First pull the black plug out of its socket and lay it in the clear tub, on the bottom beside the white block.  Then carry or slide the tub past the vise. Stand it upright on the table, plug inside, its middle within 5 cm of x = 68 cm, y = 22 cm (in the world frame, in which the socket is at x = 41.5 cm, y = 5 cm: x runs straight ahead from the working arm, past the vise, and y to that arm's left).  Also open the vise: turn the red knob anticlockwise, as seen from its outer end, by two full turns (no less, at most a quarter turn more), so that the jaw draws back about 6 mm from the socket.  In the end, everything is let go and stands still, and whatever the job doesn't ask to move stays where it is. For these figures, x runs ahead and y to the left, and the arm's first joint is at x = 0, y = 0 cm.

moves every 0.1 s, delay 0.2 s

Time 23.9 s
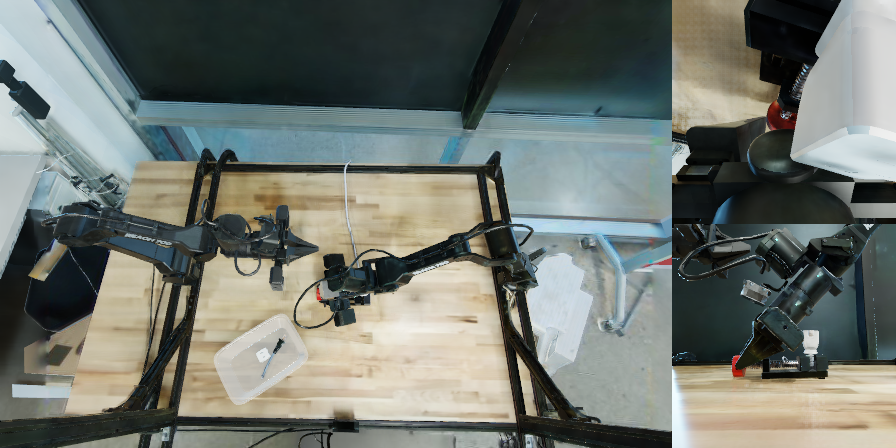C566 R488753310431573503504508400036

R501501500465535500500
R501501499492507500509
R500501499521479500509
R500501500536464499507
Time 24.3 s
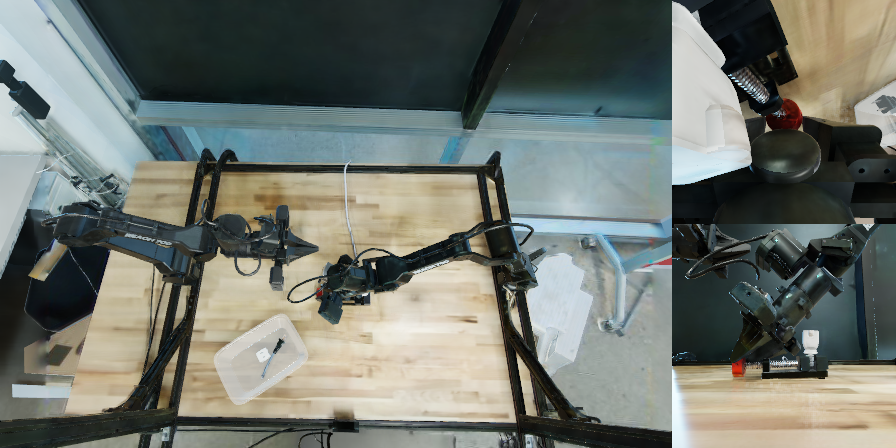C566 R488753310432573503464470412038

R500501500536465499500
R499500500535465500494
R500500500535464500494
R500499500507493500485
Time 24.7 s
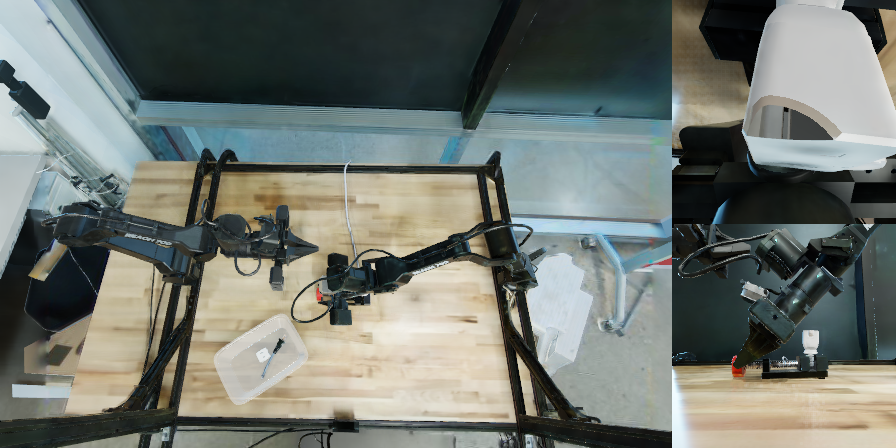C566 R487753310431573502517519403043

R500500500479522500488
R500500500464537500491
R500500500464535500492
R500500500464535501500
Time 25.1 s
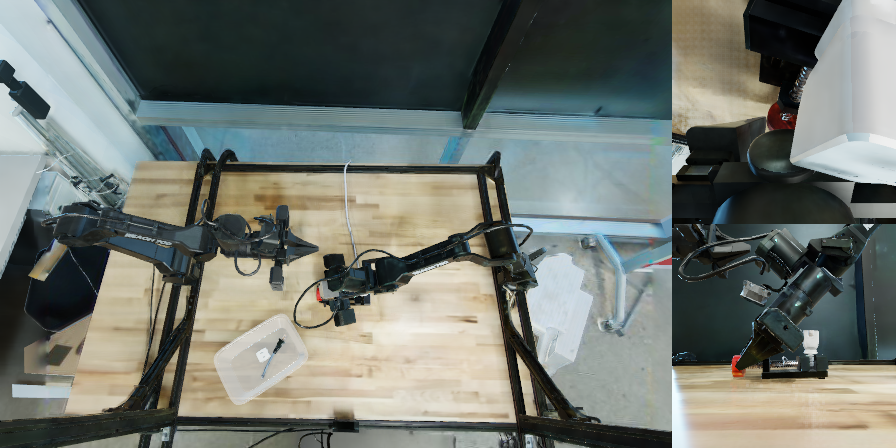C566 R488753310432573503503508400035

R500500499464536501500
R500500500493508500509
R499499499521479500508
R500500500536463499506
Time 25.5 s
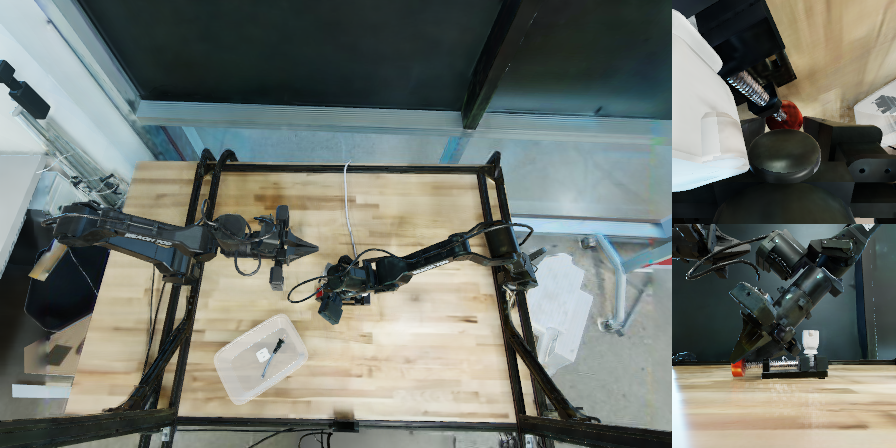C566 R488753310432573503463470412038

R500500499536463499500
R499500500535465500494
R499500500535464500494
R500500500507493500486
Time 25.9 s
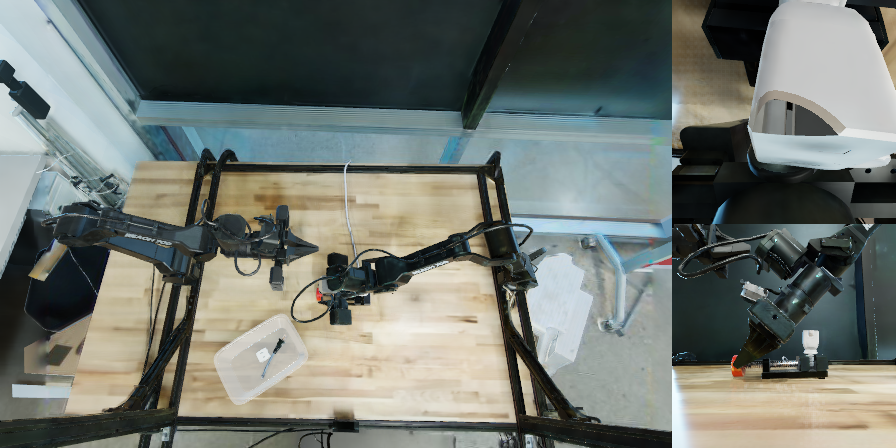C566 R487753310432573502517519403043

R500499500479521501489
R500500500464537500491
R500500499464536500492
R500499500465535501500
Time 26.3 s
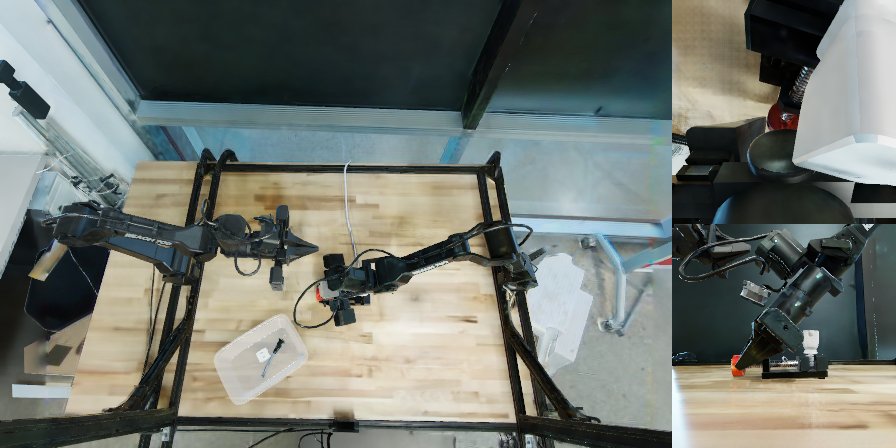C566 R488753310432573502511513401036

R500500500465535500500
R500501500493507500509
R500500500521479500508
R500500500536464500506
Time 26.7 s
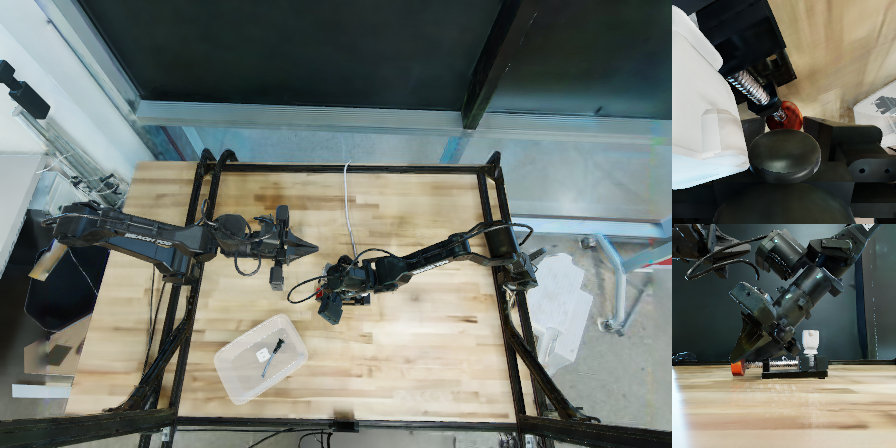C566 R488753310432574503464470412038

R500500500536465500500
R500500500535465500494
R500500500536465499494
R500501500521479499500
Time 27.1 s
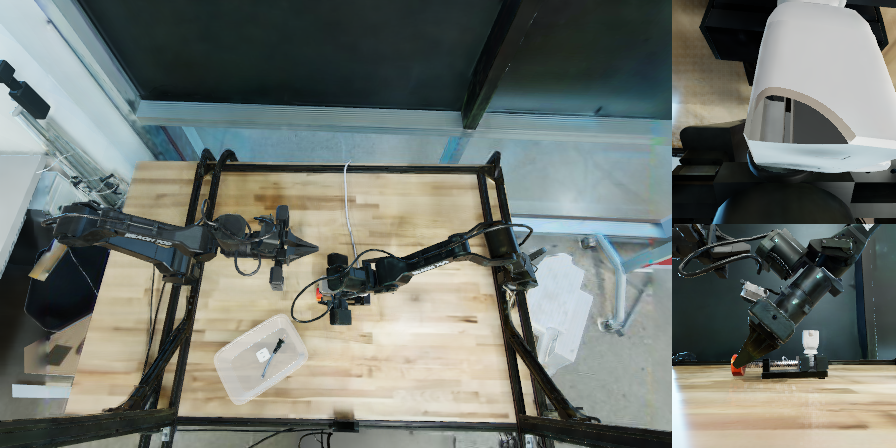C566 R487753310431572502517519403043

R500500501507493500500
hold
hold
hold
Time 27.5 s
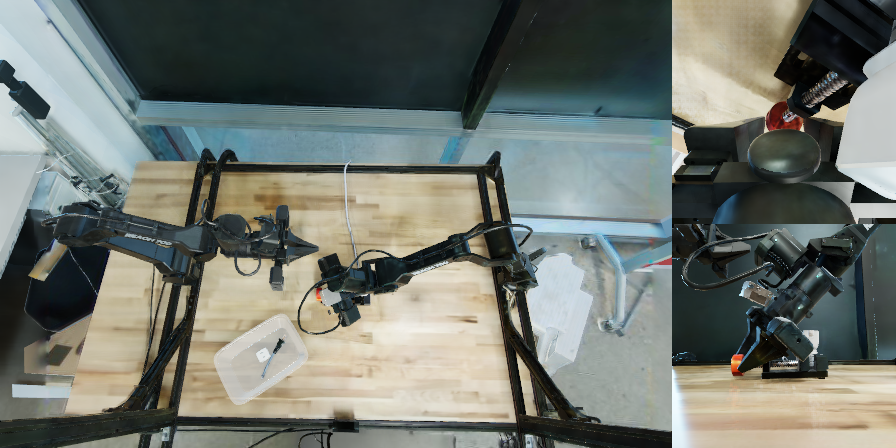C566 R487753310431573502534535413039

R500501500486514500489
R500500500471529500489
R499499499464536500491
R500500500464536500492
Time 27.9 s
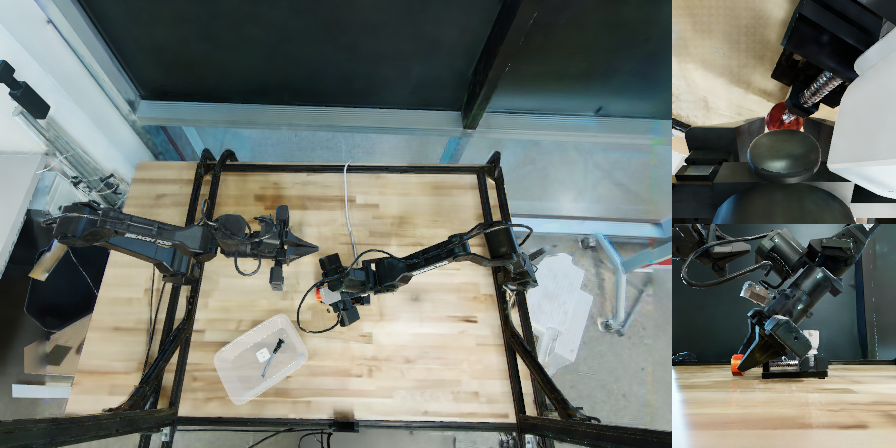C566 R487753310431573503517520403037

R500500500465535501500
R500500500464536501500
R500500500493508500509
R500500500521479499508
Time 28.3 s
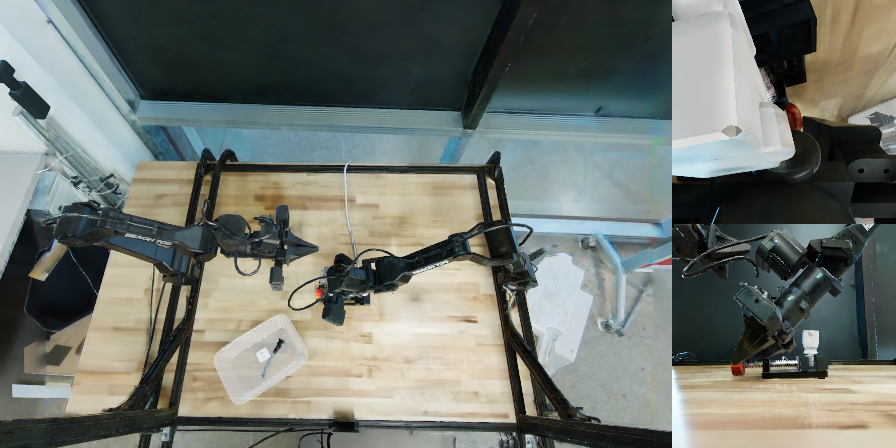C566 R488753310432573503468473409038

R500500500537463499506
R499500499536464500500
R499500500535465500495
R499500499535464500495
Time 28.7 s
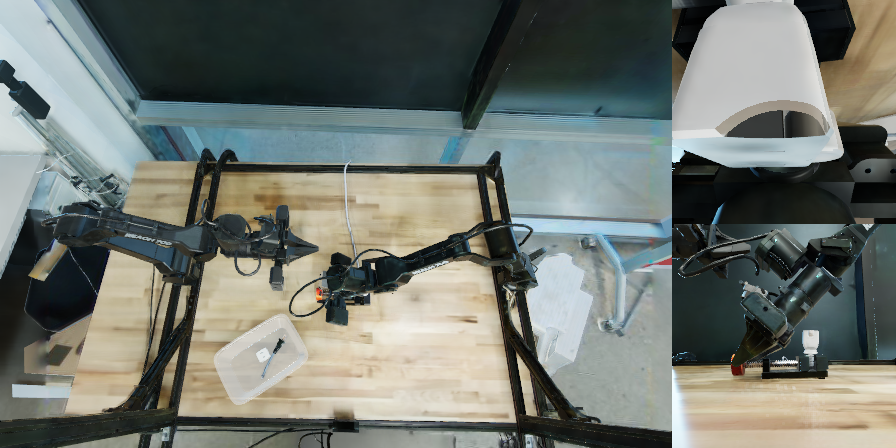C566 R488753310432573503504507400043

R500500499507493500486
R500500500479521500488
R500500500463537500491
R500500499464536500492
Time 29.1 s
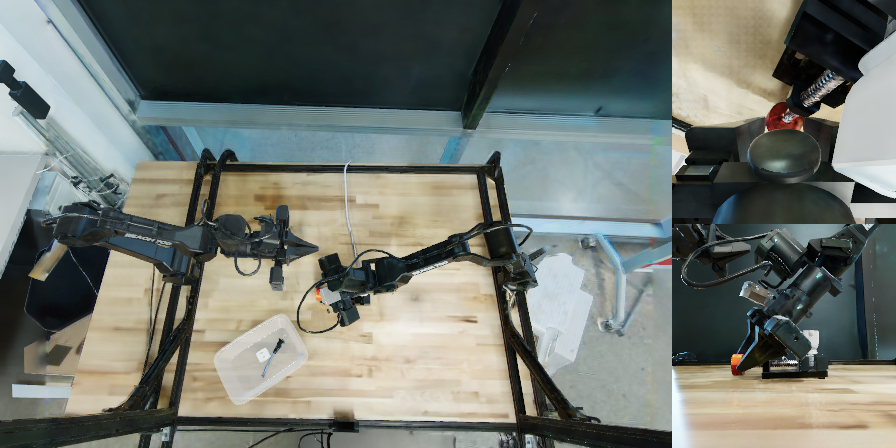C566 R487753310431573503517520403037

R500500500465535500500
R499499500465535501500
R500500499493507500509
R500500499521479500509
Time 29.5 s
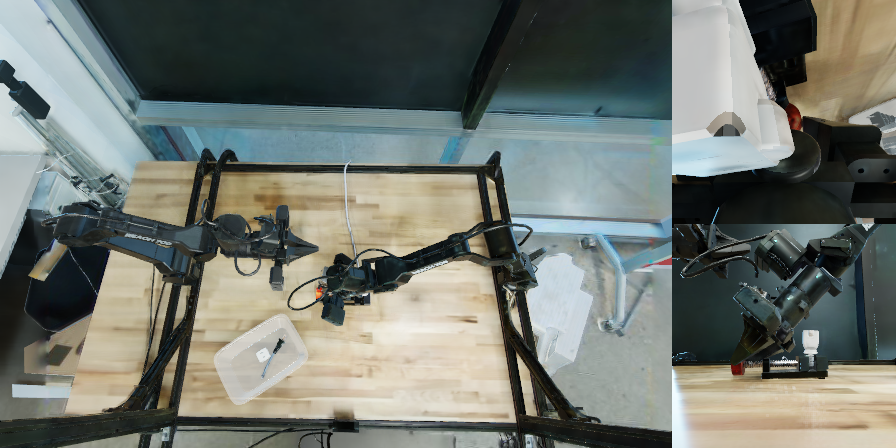C566 R488753310432573503467474409037

R500500499536464500507
R500500500536464500500
R500500500535465500494
R500500500535465500494
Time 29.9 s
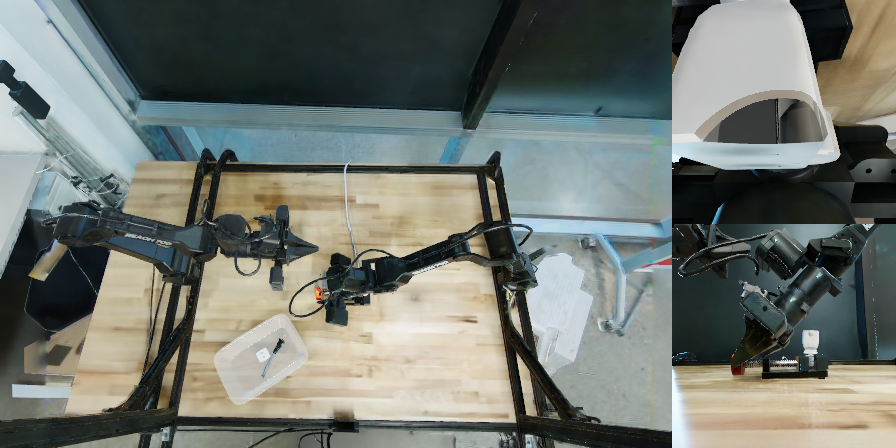C566 R488753310432573503498501400044

R500500500507493500485
R499500500479521500488
R499500499464536500491
R500500500464536500492
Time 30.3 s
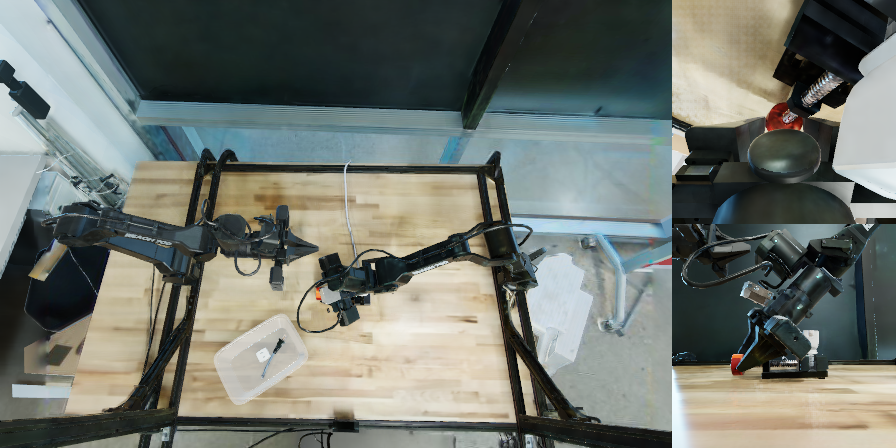C566 R487753311431572503517520404037

R500500500464535500500
R500500499464535500500
R500500500493508500509
R500501499521479500508
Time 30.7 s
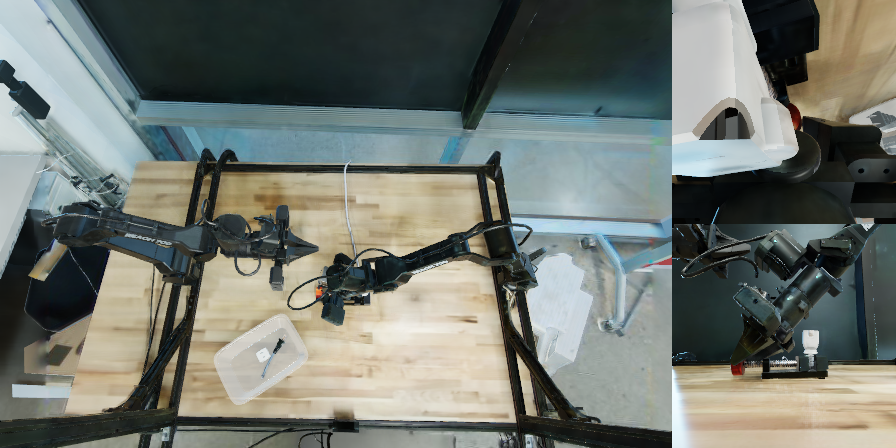C566 R488753310432573503467473409038

R500500499536464500506
R500500499536464500500
R500500500535465500495
R500500500536464499495
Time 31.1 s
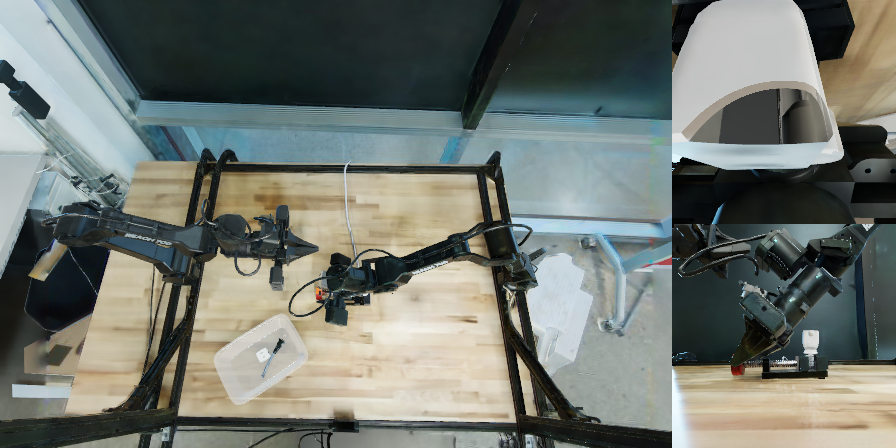C566 R487753310431573503497501400043

R500500500507493500486
R500500500479522500488
R500501499463537500491
R500500499464536500492
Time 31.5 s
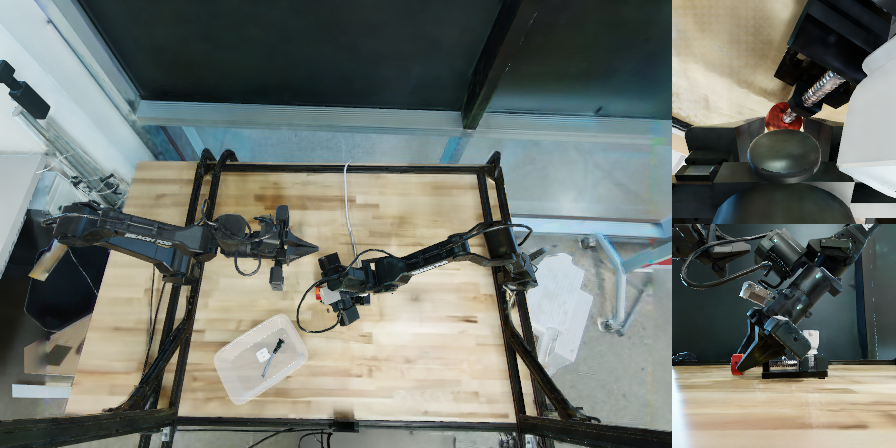C566 R487753311431573503517520403037

R499499499465535501500
R500501499464535500500
R500501499492507500509
R500499499521479500508
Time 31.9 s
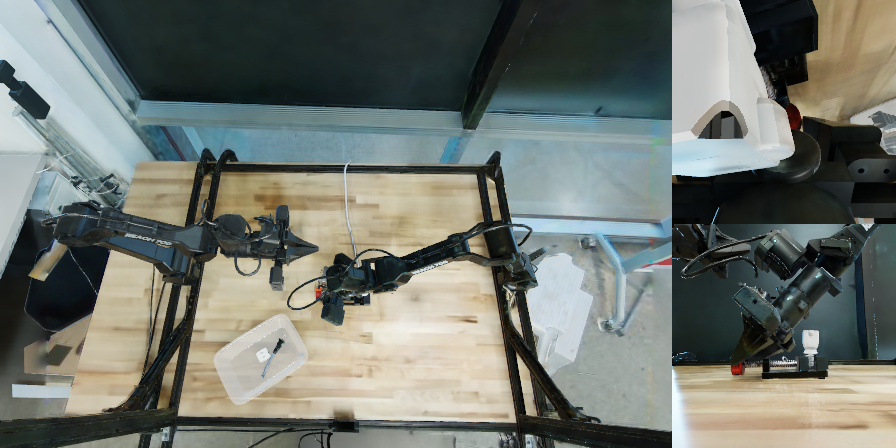C566 R488753310432573504467474409038

R500500499537463500506
R500501500536464500500
R500500500535465500494
R500500499536464499494
